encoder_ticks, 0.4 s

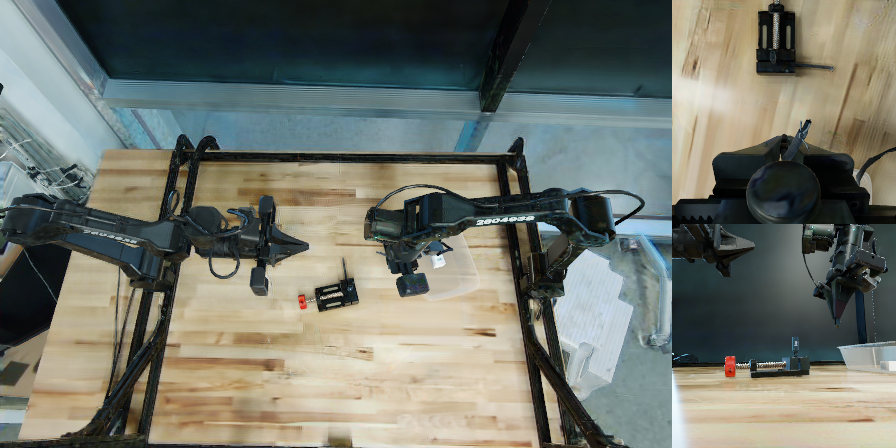R joints -4 98 77 -57 -4 162, 358 -13 126, 22 5 -97, 24 -97 0, 7. Camera 463 302 1029, 2 -41 -91, -100 -3 -1
2004,3158,2923,1399,2007,3896,7

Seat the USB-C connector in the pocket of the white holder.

1936,3023,2766,1417,1994,3812,0
